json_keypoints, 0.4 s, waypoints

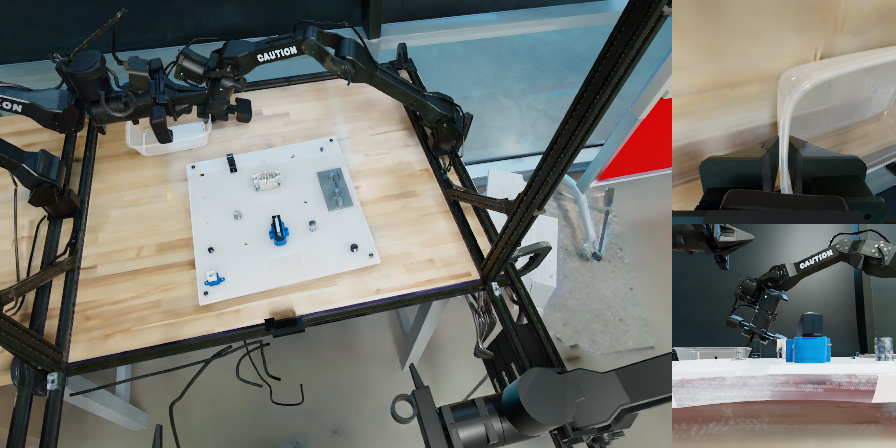R 574 -215 43, 39 -31 -87, 92 3 40, 4. Camera 440 708 838, -13 -55 -83, -97 22 0
{"arm": {"points": [526.6, -178.0, 147.3, 562.4, -215.6, 38.5, 584.6, -214.8, 48.2]}}

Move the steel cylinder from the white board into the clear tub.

{"arm": {"points": [525.9, -177.7, 144.1, 547.2, -215.5, 29.0, 596.8, -213.8, 50.3]}}
